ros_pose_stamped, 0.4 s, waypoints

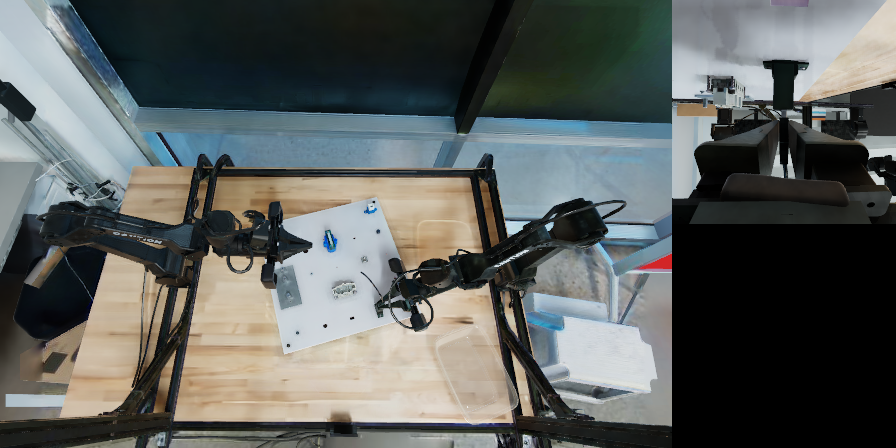R 360 79 90, 85 24 -47, -28 96 -1, 7. Camera 482 301 1028, 0 -44 -90, -100 1 0
pose: {position: {x: 0.3600, y: 0.0787, z: 0.0895}, orientation: {x: -0.121, y: 0.847, z: 0.069, w: 0.512}}
gripper: {position: 0.0073}

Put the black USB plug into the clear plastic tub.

pose: {position: {x: 0.3625, y: 0.0802, z: 0.1037}, orientation: {x: -0.115, y: 0.841, z: 0.070, w: 0.524}}
gripper: {position: 0.0000}
